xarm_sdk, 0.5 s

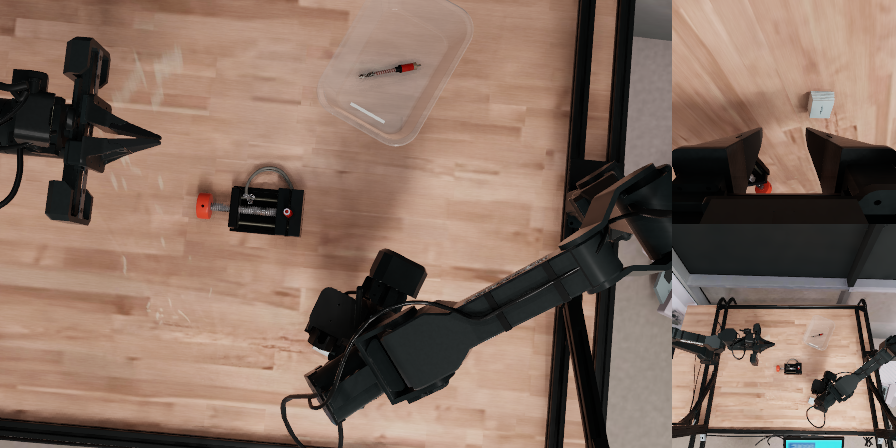R 311 181 81, 29 -11 -95, 35 94 0, 41. Camera 336 136 1054, 1 -7 -100, -100 -10 0
arm.set_servo_cartesian([310.6, 181.1, 81.3, 179.9, 18.0, 159.6])
arm.set_gripper_position(435)

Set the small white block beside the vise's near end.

arm.set_servo_cartesian([336.5, 213.9, 61.5, 179.8, 8.8, 160.2])
arm.set_gripper_position(636)
